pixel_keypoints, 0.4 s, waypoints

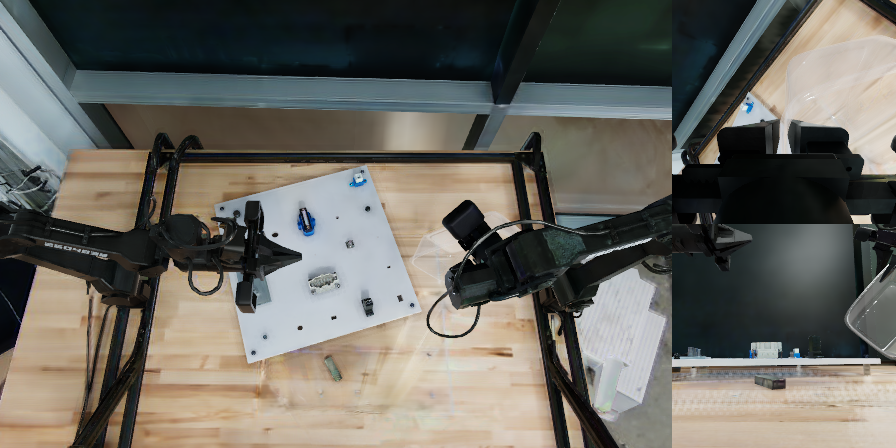R 247 18 894, -17 -33 93, 65 68 35, 6. Camera 1049, 0 -41 -91

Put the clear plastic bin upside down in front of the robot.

R636551562618484536625491534
